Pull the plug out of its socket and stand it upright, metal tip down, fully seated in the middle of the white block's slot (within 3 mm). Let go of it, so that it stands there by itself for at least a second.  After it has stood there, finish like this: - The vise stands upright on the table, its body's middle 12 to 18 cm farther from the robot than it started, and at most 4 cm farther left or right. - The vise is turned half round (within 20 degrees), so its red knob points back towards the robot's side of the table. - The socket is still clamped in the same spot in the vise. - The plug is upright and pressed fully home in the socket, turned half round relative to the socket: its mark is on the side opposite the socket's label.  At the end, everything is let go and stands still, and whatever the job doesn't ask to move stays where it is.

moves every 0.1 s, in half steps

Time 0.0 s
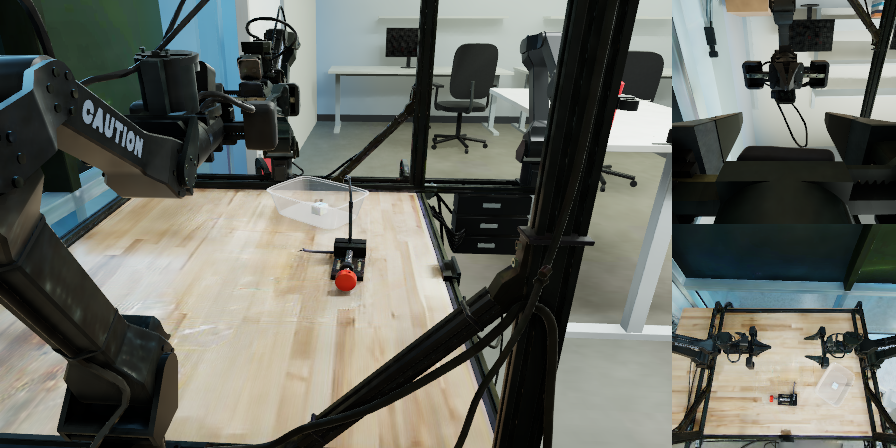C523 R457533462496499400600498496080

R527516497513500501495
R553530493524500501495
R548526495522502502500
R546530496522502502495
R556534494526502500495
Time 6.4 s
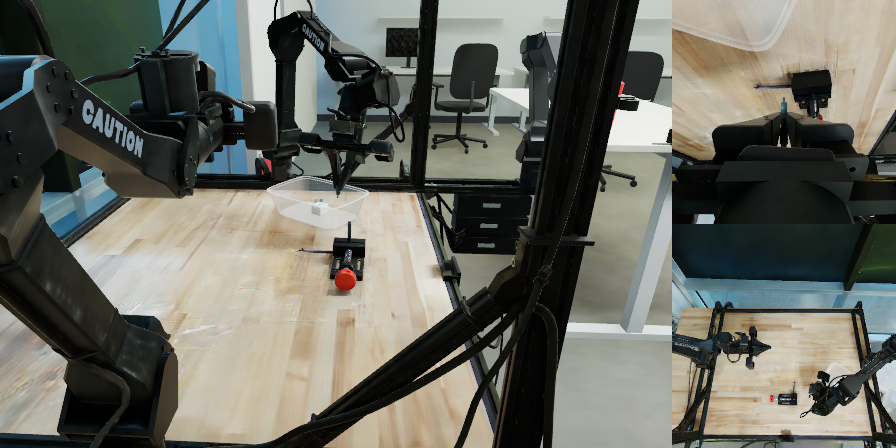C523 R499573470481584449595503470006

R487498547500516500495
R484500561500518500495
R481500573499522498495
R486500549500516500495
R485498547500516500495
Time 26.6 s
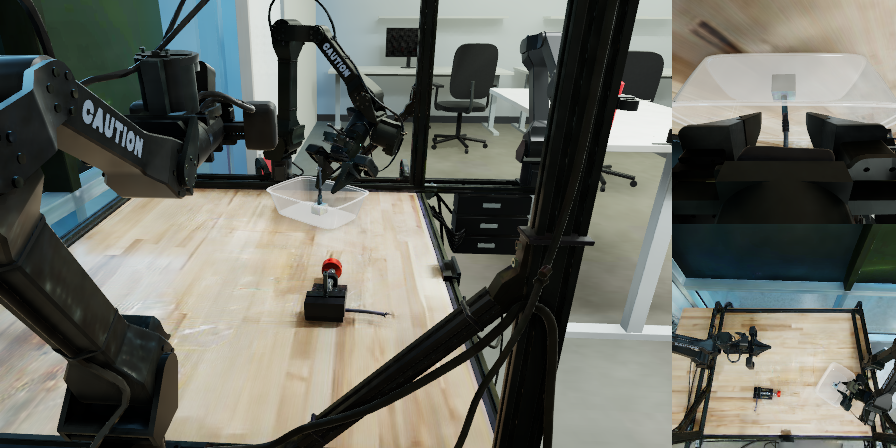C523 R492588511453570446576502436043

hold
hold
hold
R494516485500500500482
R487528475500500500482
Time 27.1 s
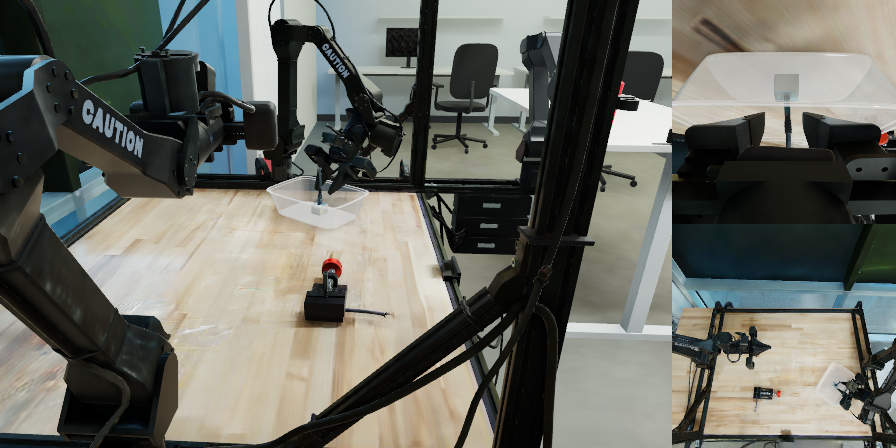C523 R491590510453570447576502435031

R489522479500500500490
R494510490500498500494
R492504492500500500495
R494502496500500500477
R499500498500500500479
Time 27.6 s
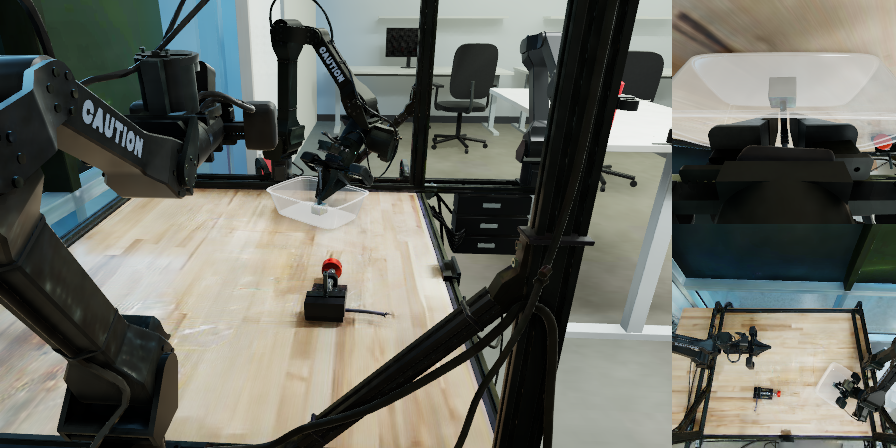C523 R489592507453571447577502436008

R500500500498500501491
R500500500498500501495
R500500500501500502495
R498502501501500502495
R500492500
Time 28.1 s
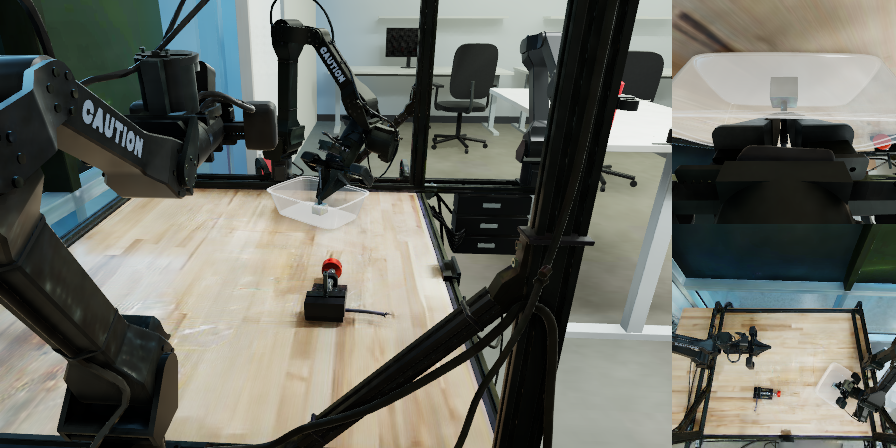C523 R489592507453570447577503436006

R500482500
R502464499
R500452500
R500468500
R500490500
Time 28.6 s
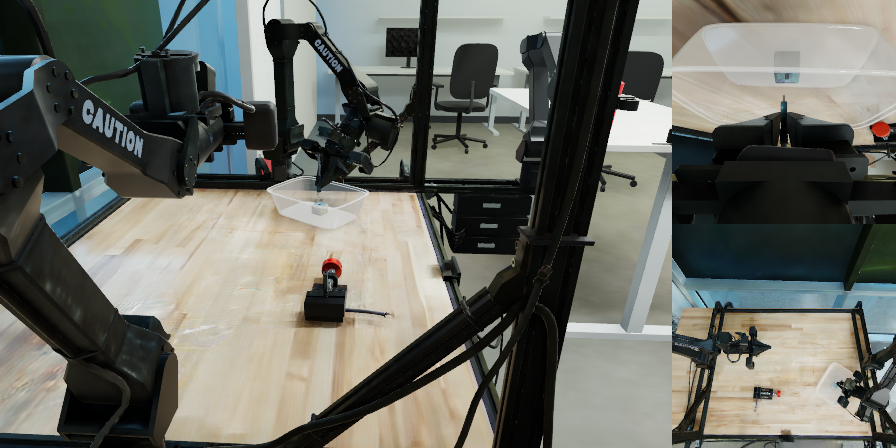C523 R489585508452570447577503436006

R502500499
hold
hold
hold
R502462478
R501424456500498500495
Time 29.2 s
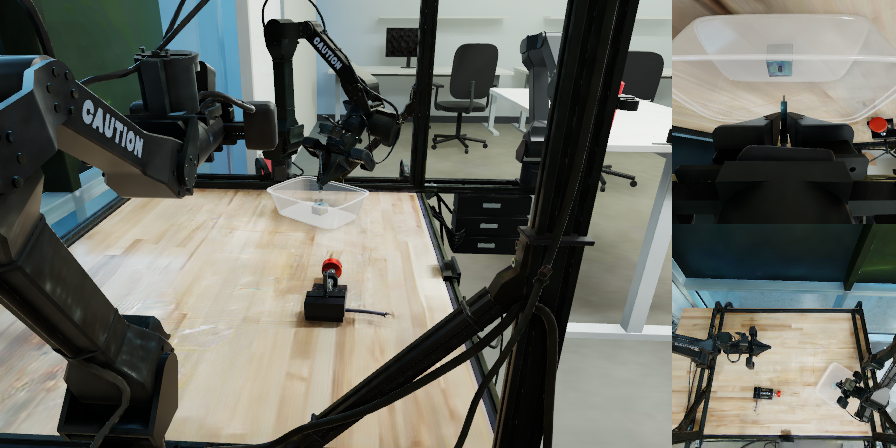C523 R489581505453570447577502436006

R502436438500492500495
R504470431500488500495
R503486429500486500495
R505490429498486501495
R504492427498486501495
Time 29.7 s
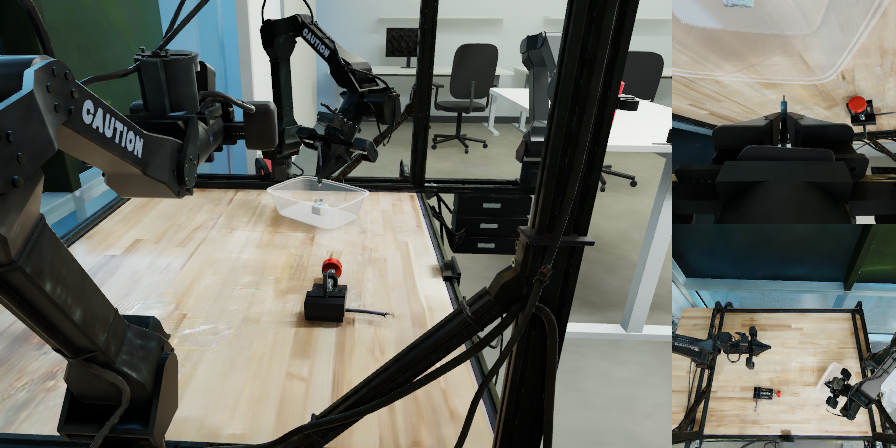C523 R490574488458570442583503444006

R505494429500486500495
R505494429500486500495
R506496426500486500495
R504496427500486500495
R504494427500486500495
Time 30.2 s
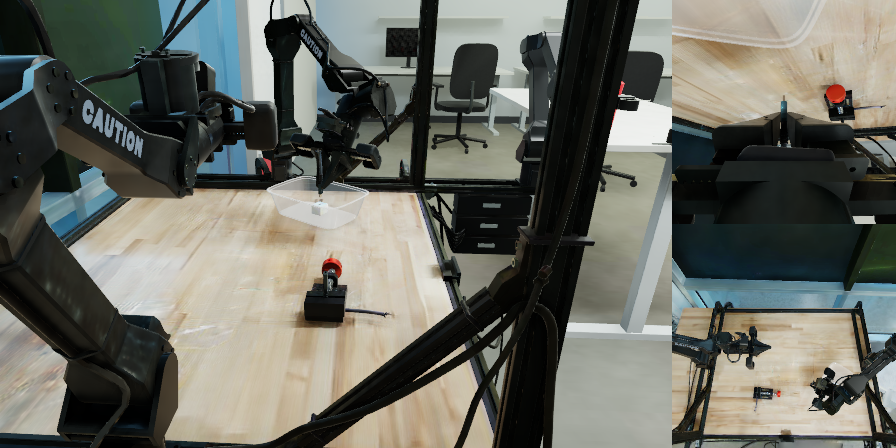C523 R491573470466571439589503454006

R507494428498486501495
R505496429498486501495
R504494427500486500495
R503494425500486500495
R505492429500486500495
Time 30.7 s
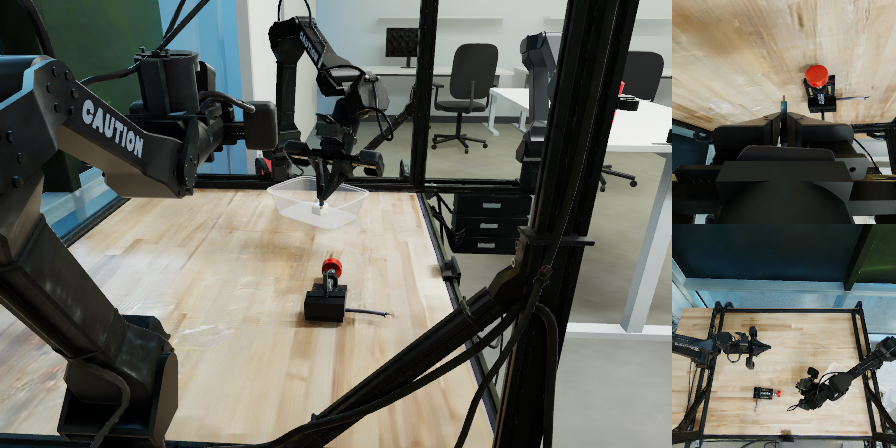C523 R492573452474571435594503465006

R505494429500486500495
R506494426500486500495
R504496427498486501495
R505496429498486501495
R506496426500486500495
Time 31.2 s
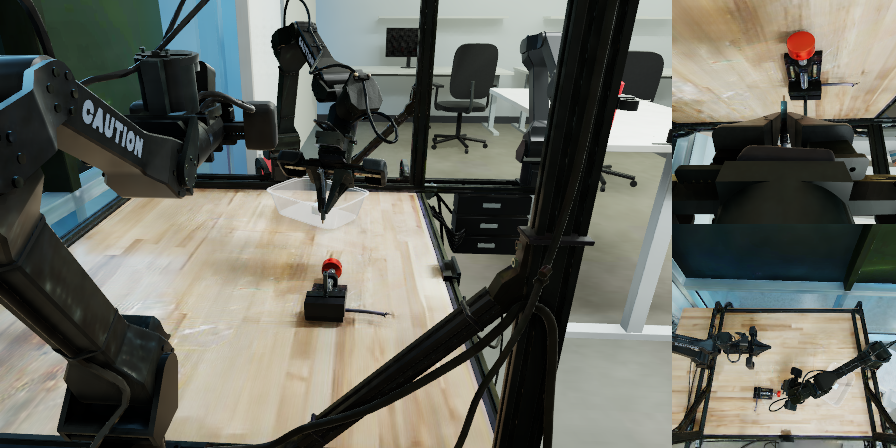C523 R493572433482571432597503477006

R505494429500486500495
R503494429500486500495
R504494427497486499495
R507494428497486499495
R504500438500488500495
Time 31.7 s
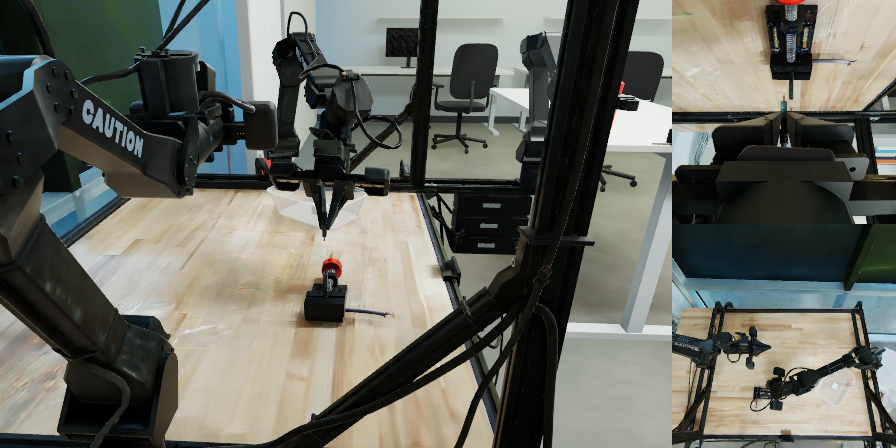C523 R494571415491571430599502488006

R503500449500492500495
R504500457500494500495
R503502466
R502502478500496500495
R499506483
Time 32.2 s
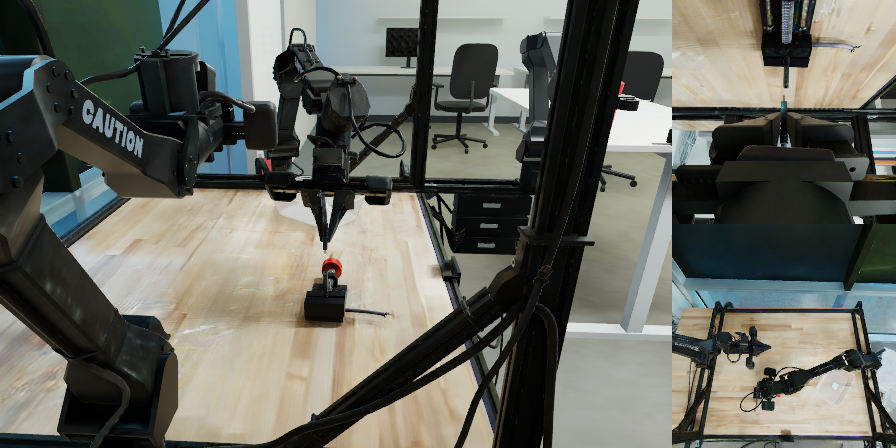C523 R495572406494571430600501493006

R499504483
R500504485
R499504487
R500504489
R500506489
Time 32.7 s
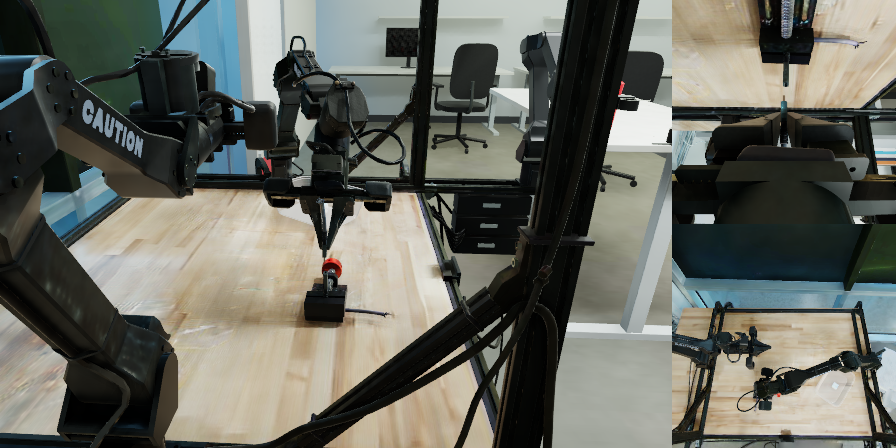C523 R494574403494571430600501493006

R500504489
R501504491
R500500496
hold
hold
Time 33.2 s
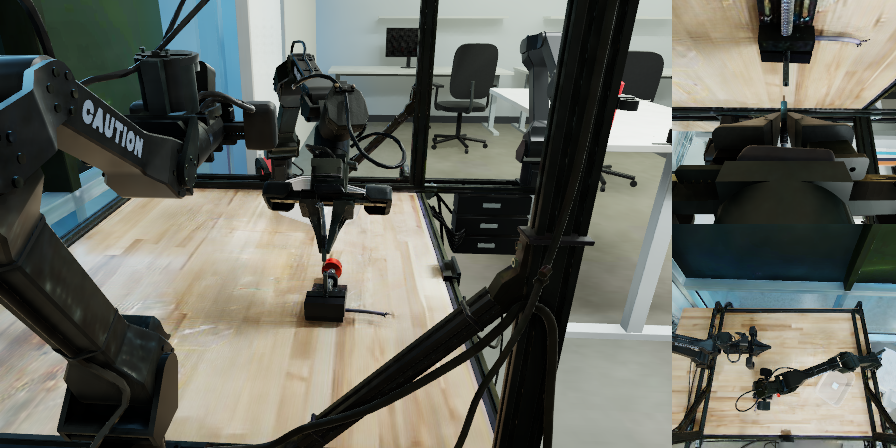C523 R494574402494571430600501493006

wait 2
R501506502
R503514501
R503512501
R500506500
R498508501
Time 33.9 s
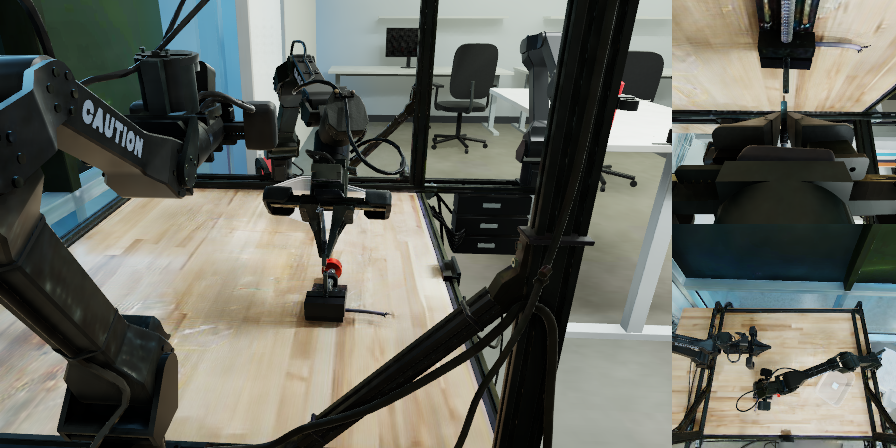C523 R494576402494571430600501493006

R500510500
R500512500
R500510500
R500512500
R498512501
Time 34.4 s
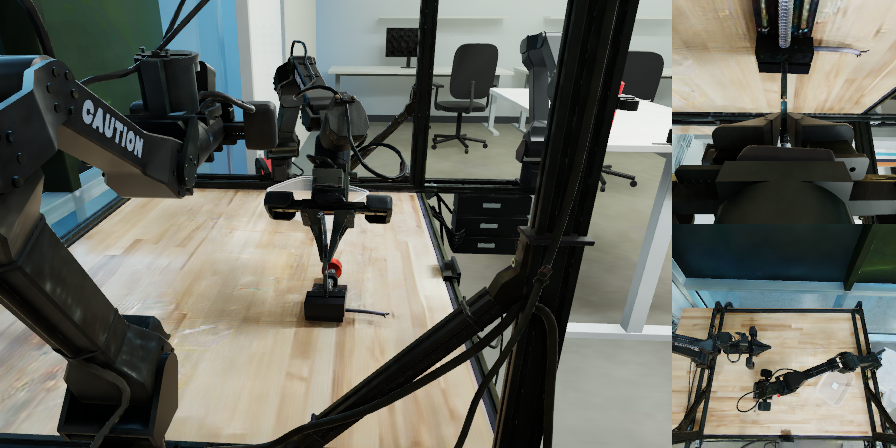C523 R495578402494571430600501493006

R498514501
R498518501
R498512501
R498508501
R496508502
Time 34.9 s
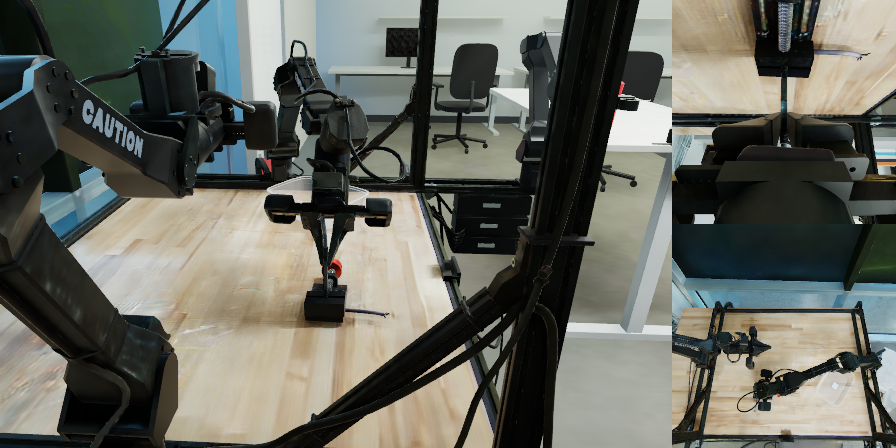C523 R495579402494571429600501493006

R499506503
R498506501
R500506500
R500504500
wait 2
R500502500500500500527
R500502500500500500527
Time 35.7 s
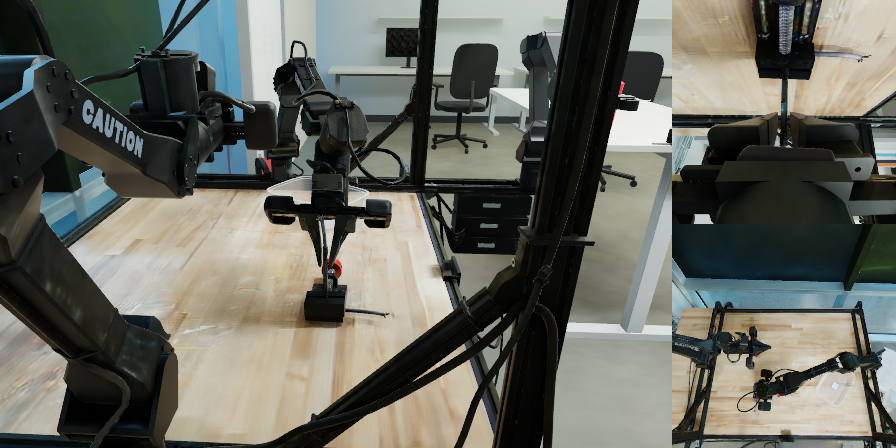C523 R494580402494571430600501493011

R499504503502500499521
R499490498
R502490499
R500492500
hold
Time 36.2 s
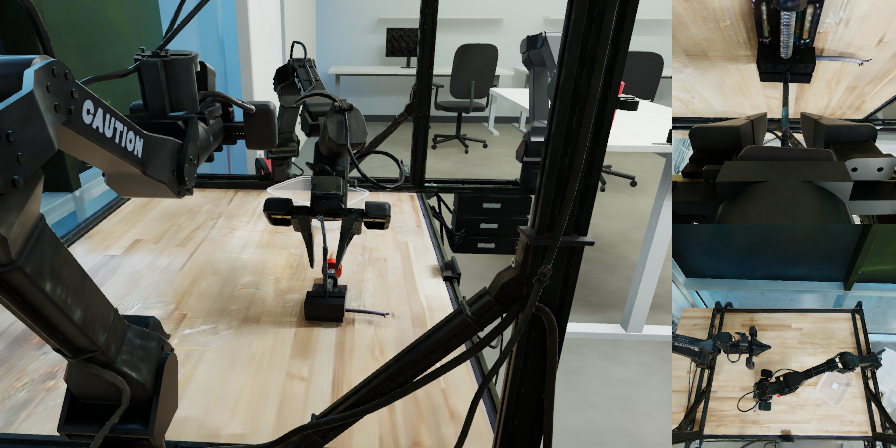C523 R494581402494572431600501493031

R501480523
R503460549
R504448561
R505448563
R501470539
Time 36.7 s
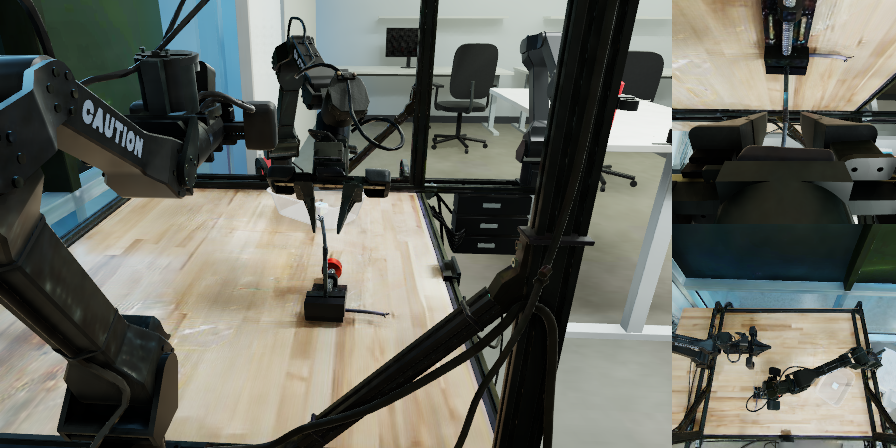C523 R495571414494571430600501493031

R501492513
hold
hold
hold
hold
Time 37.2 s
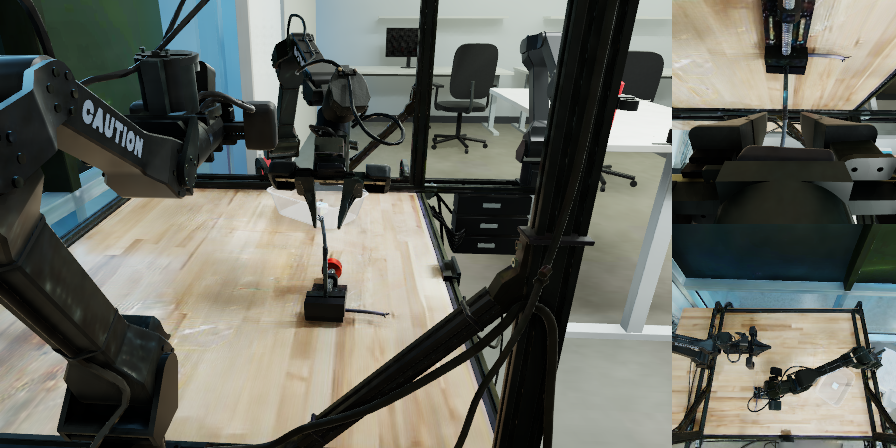C523 R495570414494571430600501493031

hold
hold
hold
hold
hold
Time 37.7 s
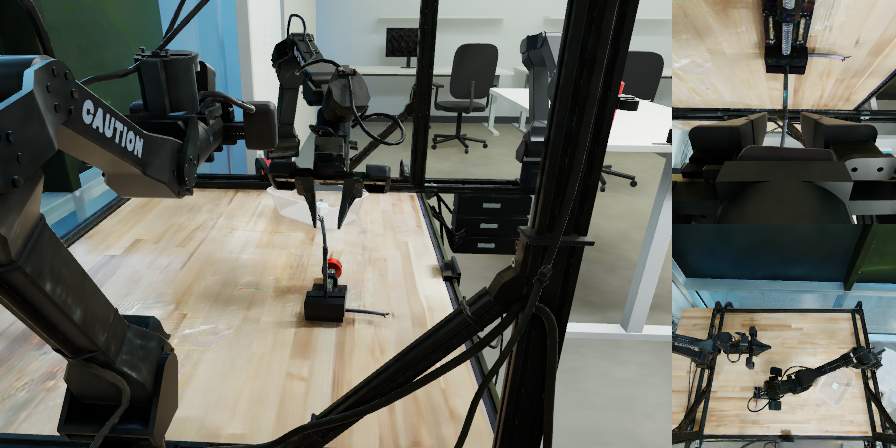C523 R495570414494571430600501493031

hold
hold
hold
hold
hold
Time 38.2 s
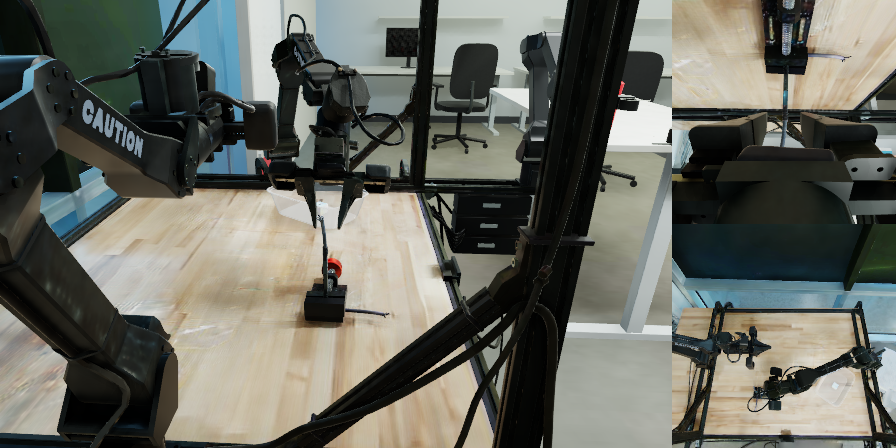C523 R495570414494571430600501493031

done
